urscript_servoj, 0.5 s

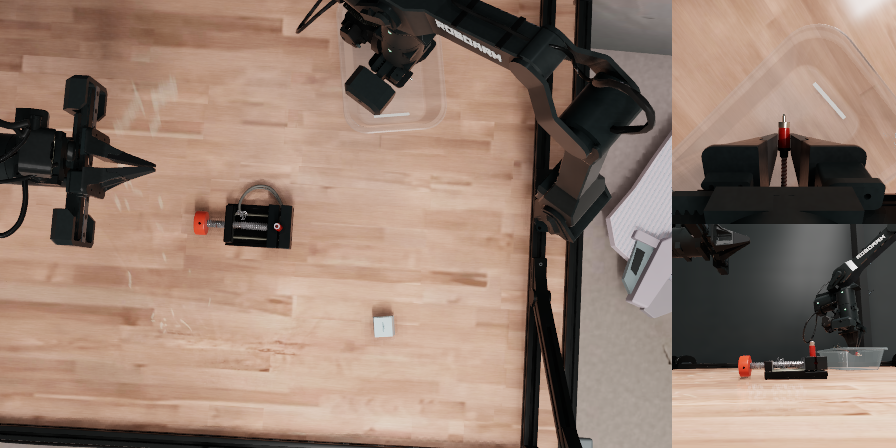R joints -38 107 74 -62 0 -3, 247 -191 56, -7 4 -100, 57 82 0, 10. Camera 321 118 1054, 1 -7 -100, -100 -7 0
servoj([-0.6552, 1.8707, 1.2922, -1.0842, 0.0015, -0.0454])
rq_move(222)

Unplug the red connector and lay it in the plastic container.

servoj([-0.6570, 1.9053, 1.2307, -0.9874, 0.0001, -0.0481])
rq_move(255)
